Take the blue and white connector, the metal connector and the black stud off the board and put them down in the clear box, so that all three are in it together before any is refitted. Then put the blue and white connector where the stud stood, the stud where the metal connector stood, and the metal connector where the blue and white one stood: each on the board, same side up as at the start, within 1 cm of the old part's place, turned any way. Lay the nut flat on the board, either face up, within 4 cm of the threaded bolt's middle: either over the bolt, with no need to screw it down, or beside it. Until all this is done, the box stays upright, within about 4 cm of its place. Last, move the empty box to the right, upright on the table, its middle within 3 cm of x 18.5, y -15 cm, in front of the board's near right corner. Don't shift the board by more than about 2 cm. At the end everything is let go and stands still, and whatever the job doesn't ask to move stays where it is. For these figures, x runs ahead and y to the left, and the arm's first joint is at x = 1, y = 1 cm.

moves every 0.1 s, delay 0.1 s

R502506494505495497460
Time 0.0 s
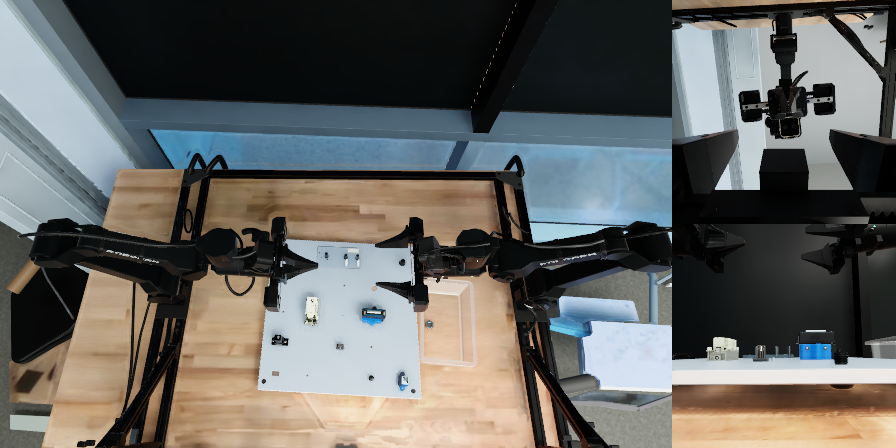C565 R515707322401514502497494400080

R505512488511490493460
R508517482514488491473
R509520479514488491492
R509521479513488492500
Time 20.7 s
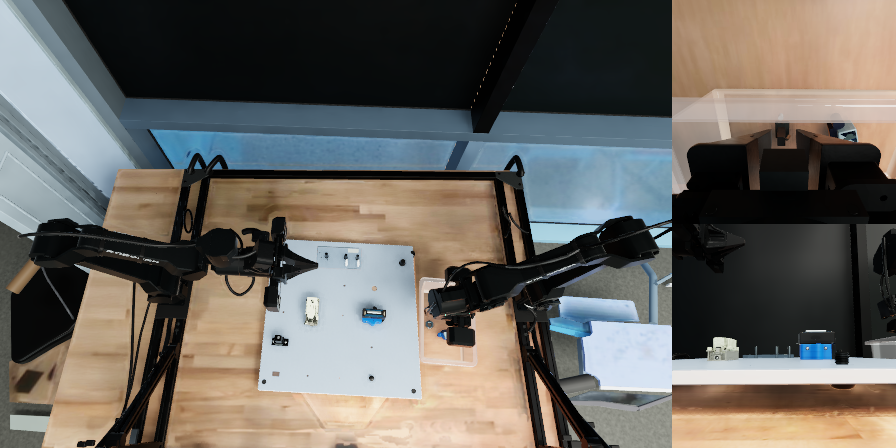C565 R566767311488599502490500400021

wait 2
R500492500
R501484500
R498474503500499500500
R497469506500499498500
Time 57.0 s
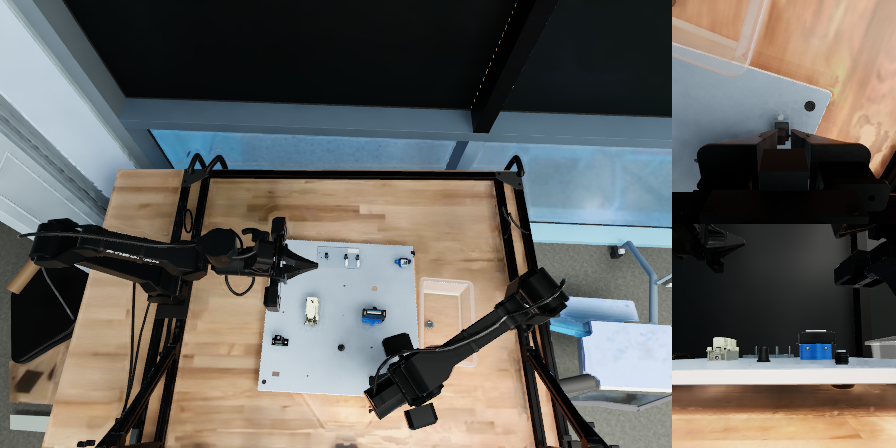C565 R534757269502600501526501403011

R500507500
R500507500
R499504500
hold
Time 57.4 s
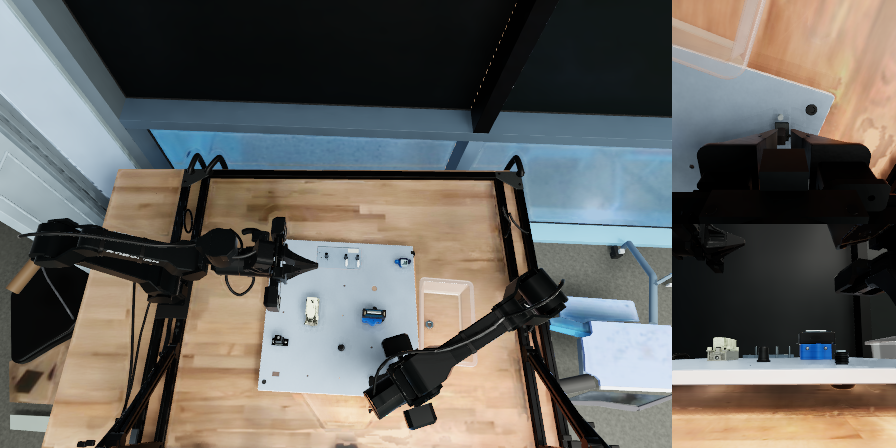C565 R534759269502600501526501403011

hold
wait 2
R500500500500500500514
R500500499500500500510
R501501499500500500507
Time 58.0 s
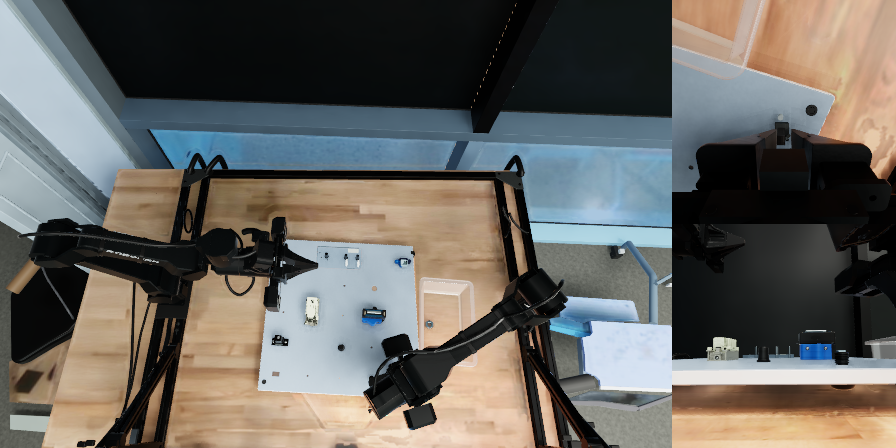C565 R534759269502600501526501403016

hold
hold
hold
R500491500
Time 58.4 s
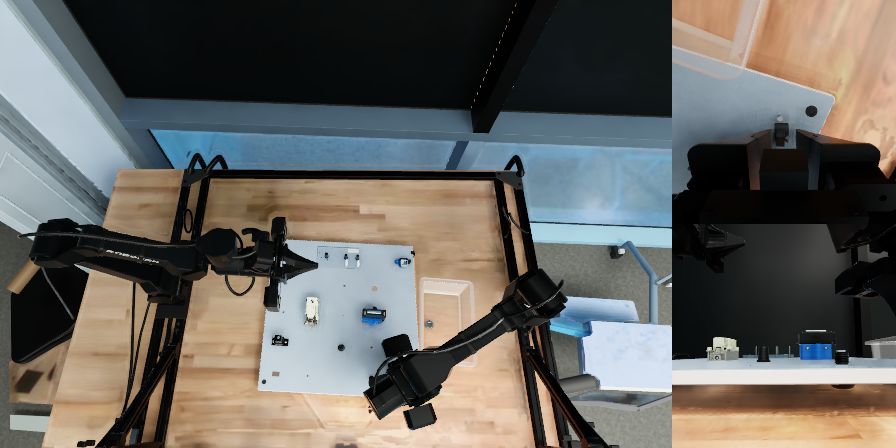C565 R534760269502600501526501403020

R501483501
R504478508500502502500
R509479517499505503500
R513486525499506503512
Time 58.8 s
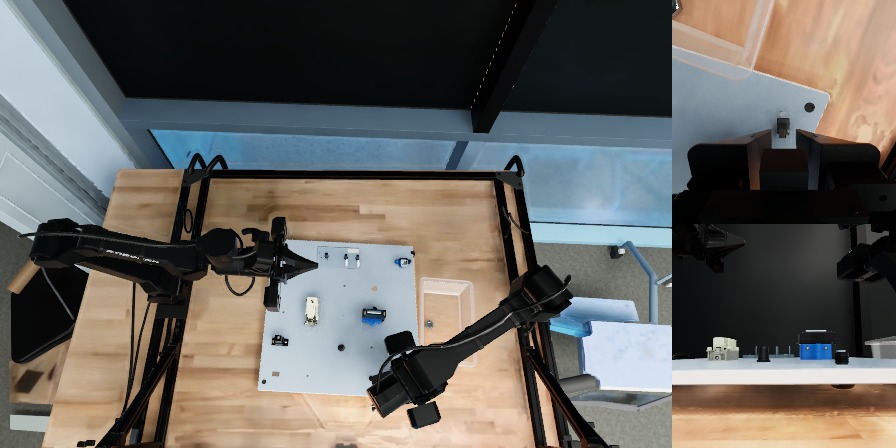C565 R536753271500600501525501403020

R515491529500506504512
R516497530500506504508
R516499530500506504500
R516500530499506503500
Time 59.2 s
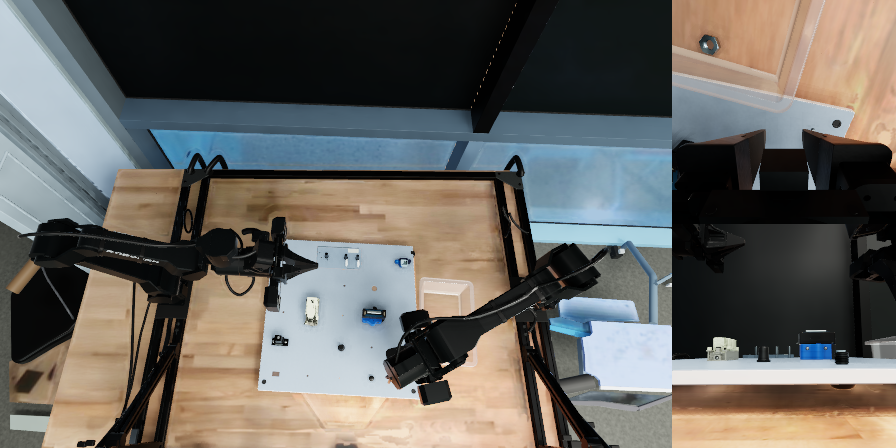C565 R542750282495600500517501401032

R516500530500506504500
R516501530500506504500
R516502530500506504500
R516504530499505504500
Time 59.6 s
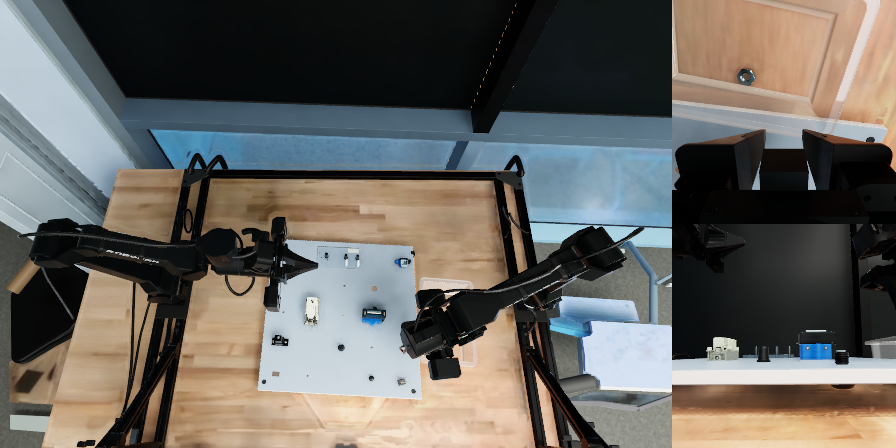C565 R549750293490599501508501400032

R515505528499505504500
R509503518500504502500
R508505514500503501500
R507508514500503502500
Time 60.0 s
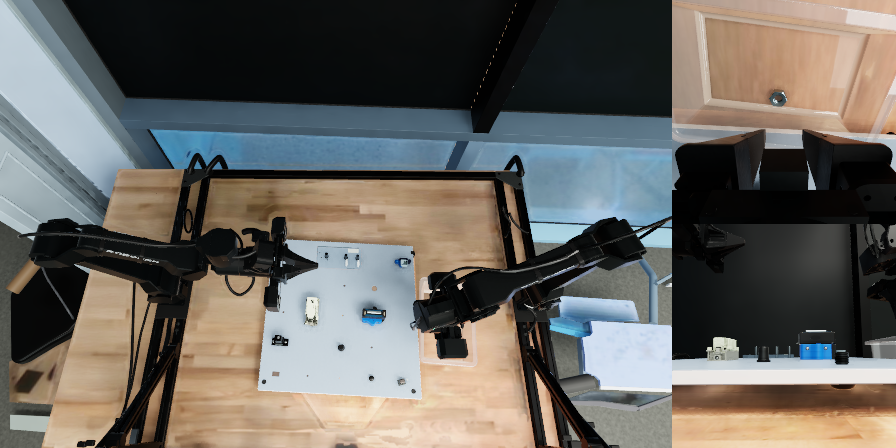C565 R554751302486599501502501400032

R507509515500503502500
R506506511500502502500
R503503506
R501505504500502501500
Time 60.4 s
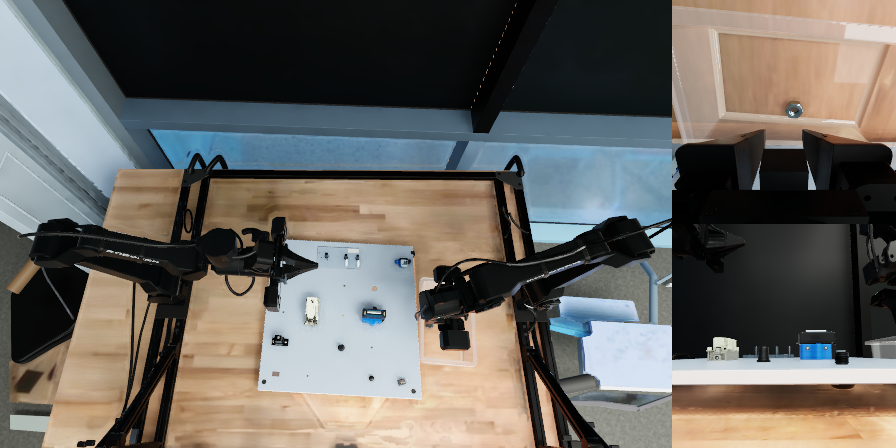C565 R557754307484599501498500400032

R501506503
R501506503500502501500
R501505502500502502500
R501506502
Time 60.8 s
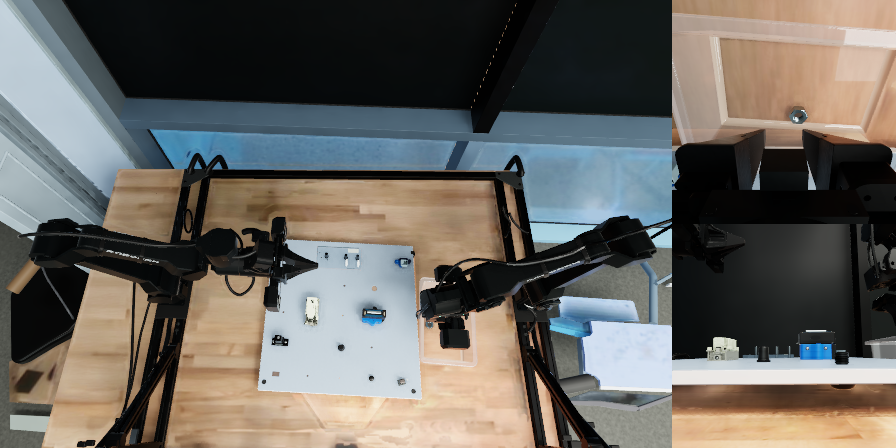C565 R557756308482598501497500400032

R501506502500502501500
R501505502
R500502501
hold
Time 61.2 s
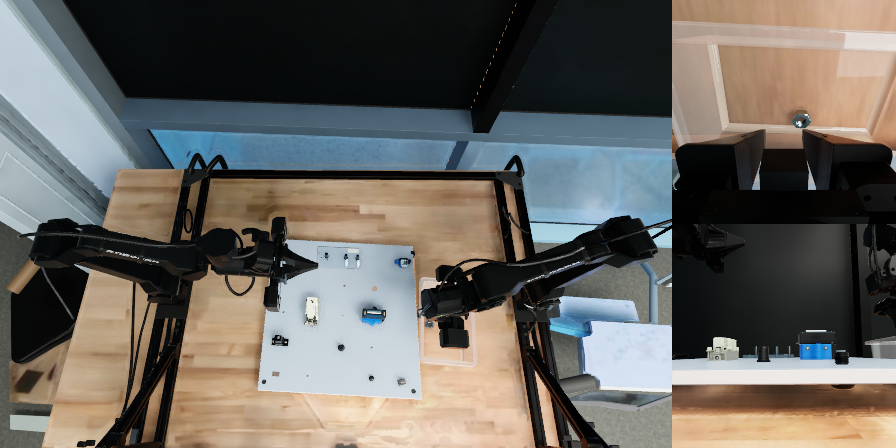C565 R558758308481598501494500400032

hold
hold
R496504495
R493508488
R491513486
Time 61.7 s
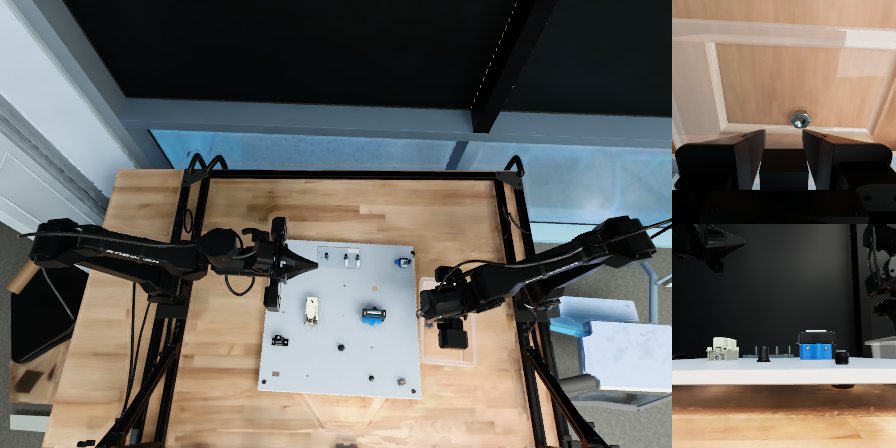C565 R557759307481598502494501400032

R492517488
R496518494
R499516498
R500512500
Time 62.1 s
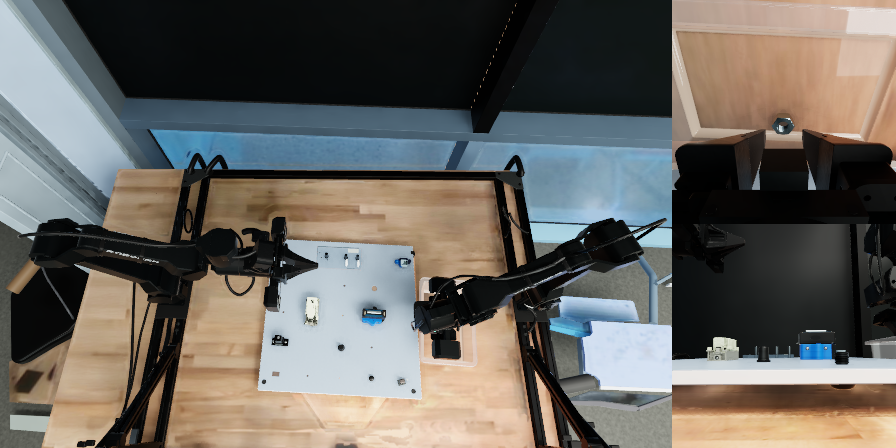C565 R554765304481598502494501400032

R500508500
R500504500499500500477
R500501500499500500477
R500500500500500500486
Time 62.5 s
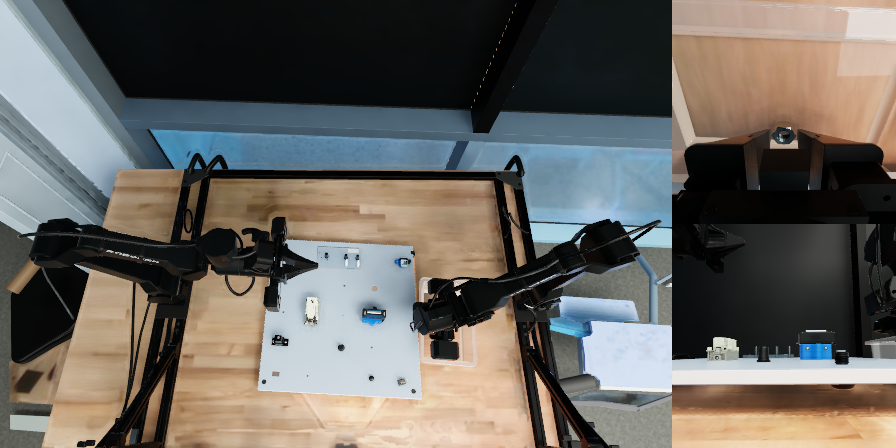C565 R554768304481598502494500400022

R501501500500500500488
R500500500500500500488
R501500500500500500488
R500495500
R501490500
R500479500
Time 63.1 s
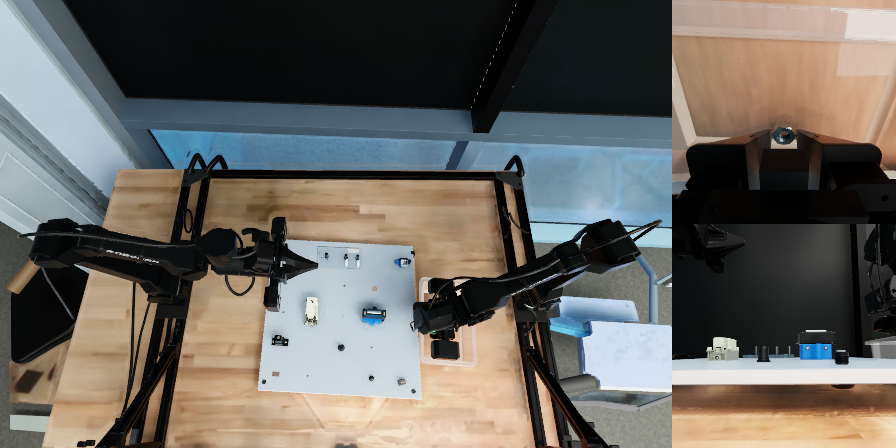C565 R554767304481598501494500400022

R501471500
R500467500
R501467500
R501480500
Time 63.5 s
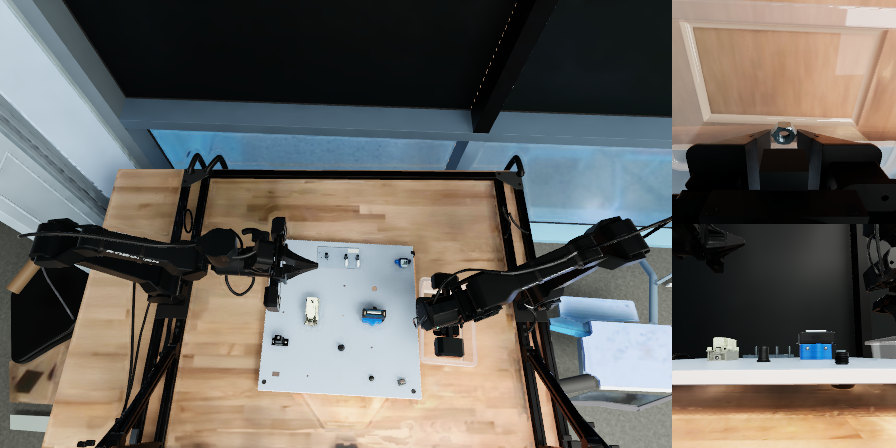C565 R554756304481598501494500400022

R501494500
hold
hold
hold
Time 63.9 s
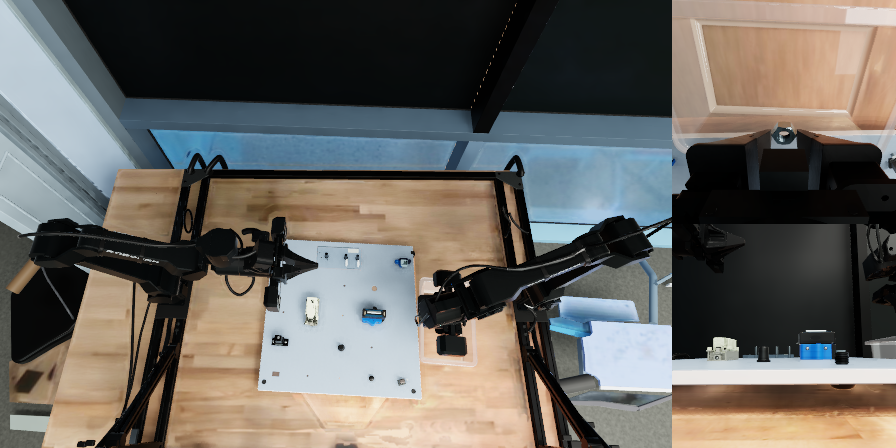C565 R554753304481598501494500400022

hold
R498493497500495500490
R496486496501492500490
R487486489501490500490
R480490483500490500490
R475494479500489500490
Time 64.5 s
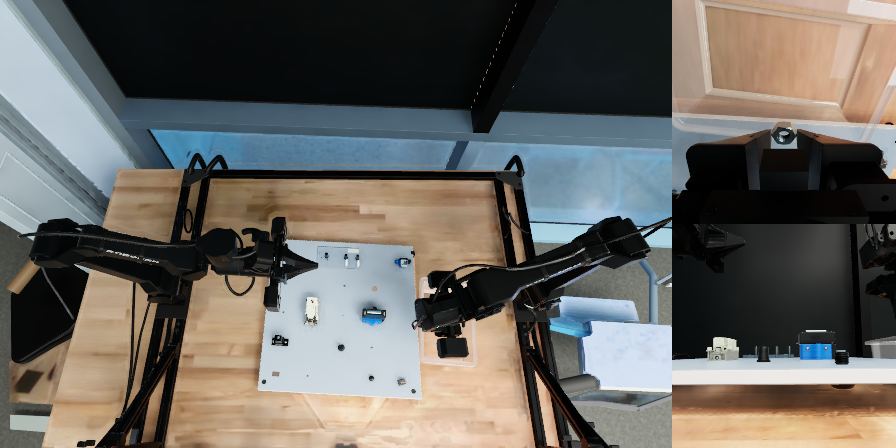C565 R552749302481598500503501400022

R475498478500489500490
R475502478500489500490
R475504479500490501490
R474505479500490501490
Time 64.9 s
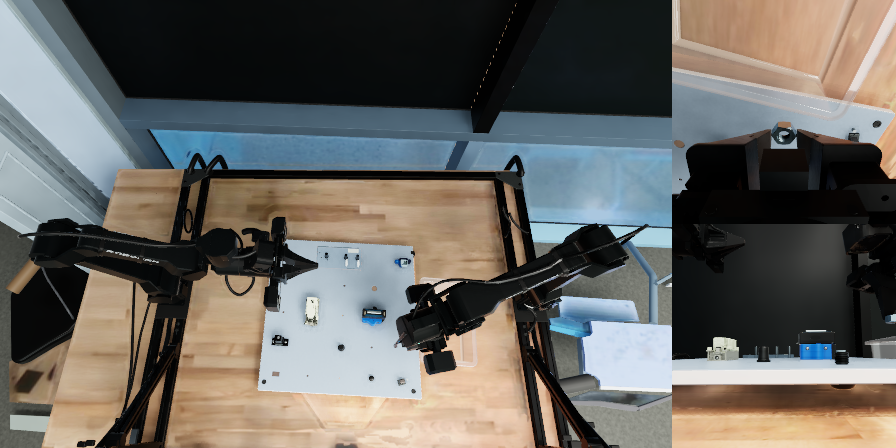C565 R541749293481598496519500402022

R474504479501489500490
R474503478500490500490
R475504478500490501490
R476506480500490500490
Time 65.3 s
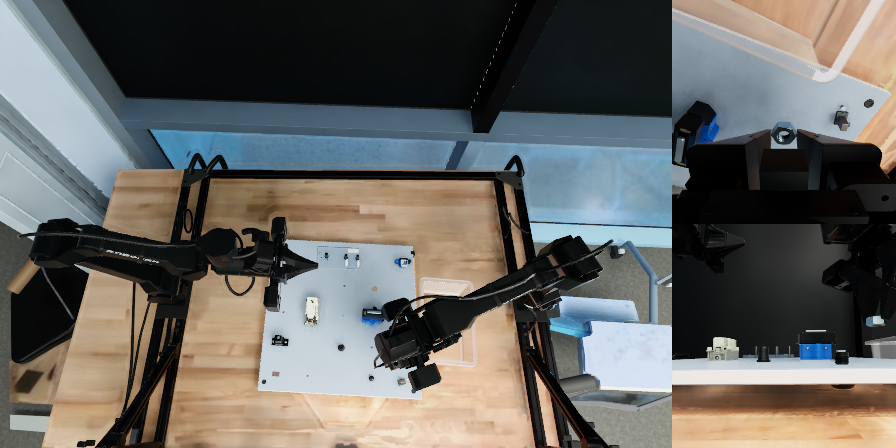C565 R532750286482598494531500405022

R478506482500491500490
R485505487500493500490
R490508491500497500490
R492510493
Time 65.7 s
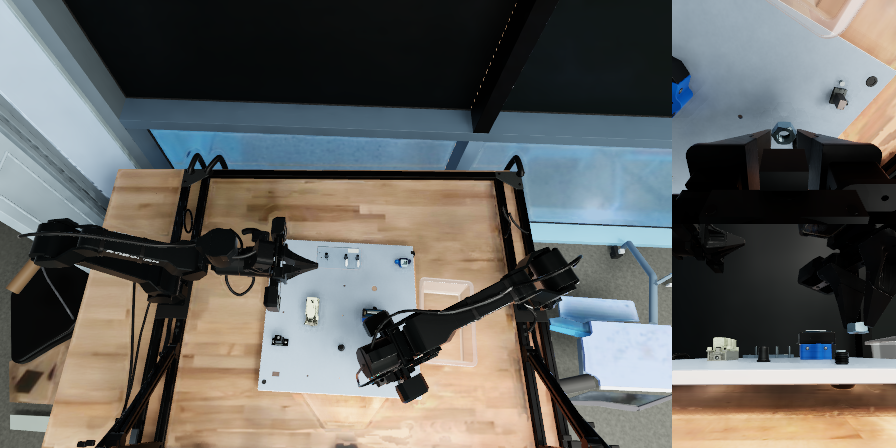C565 R523754279483598492543500410022

R493510495501499500490
R494508495
R495505496
R497505498
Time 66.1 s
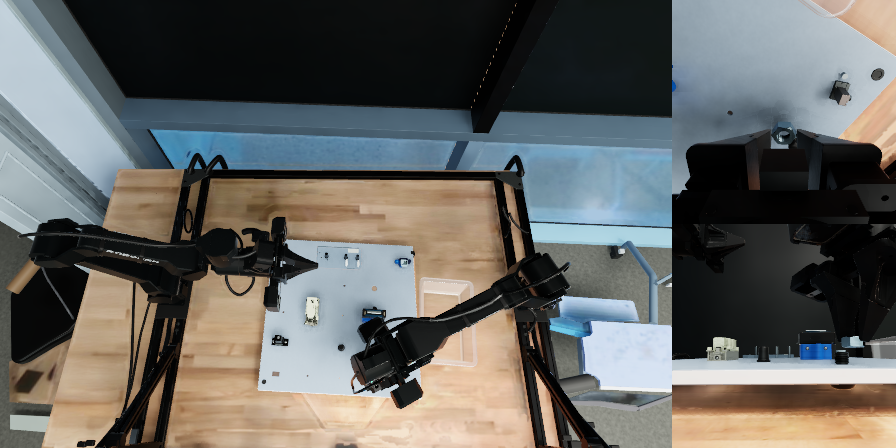C565 R521757277483598492544500410022

R499506500
R500507500
R500507501
R500506500
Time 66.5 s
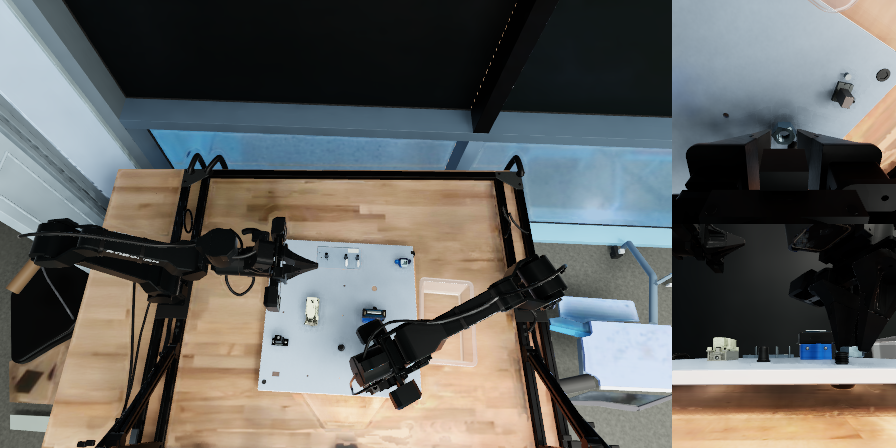C565 R521760277483598492544500410022

R500504500
hold
hold
hold
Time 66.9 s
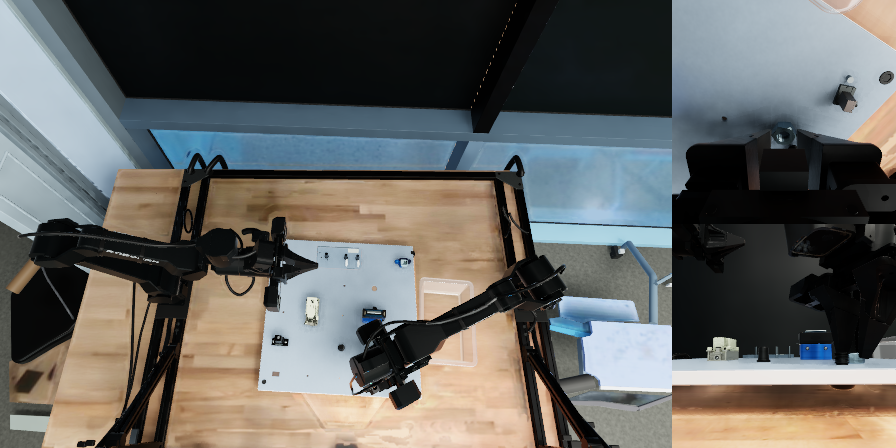C565 R521761277483598492544500410022

R500500500500500500514
R500500500500499500510
R500500500500500500507
hold
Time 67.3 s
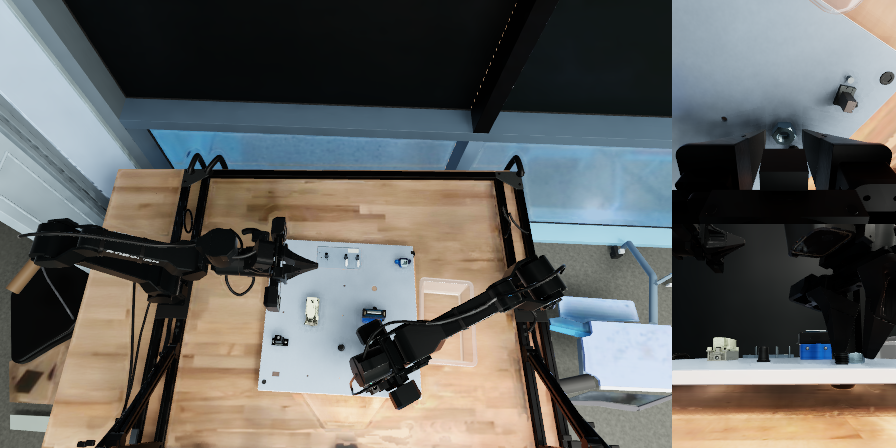C565 R521761277483598492545500410031

hold
hold
R500493500
R501485501
R508479501500504499500
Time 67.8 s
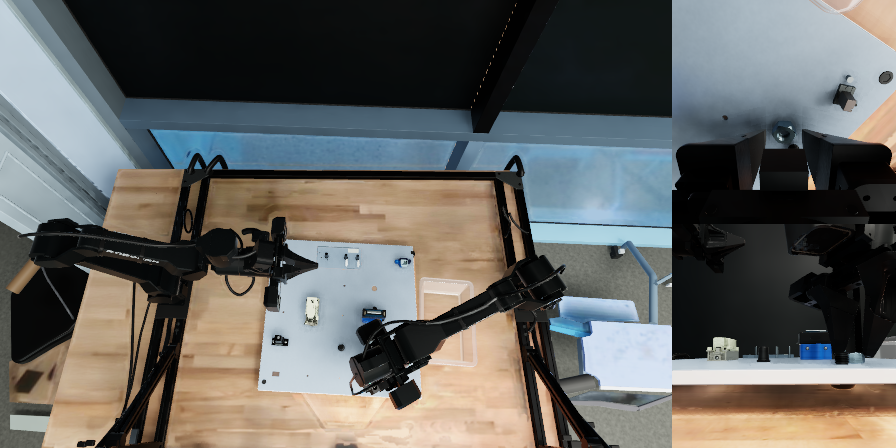C565 R521759277484598492545500411031

R516477502500508497500
R524483503500511496505
R529488503500511496505
R532495504500511496500
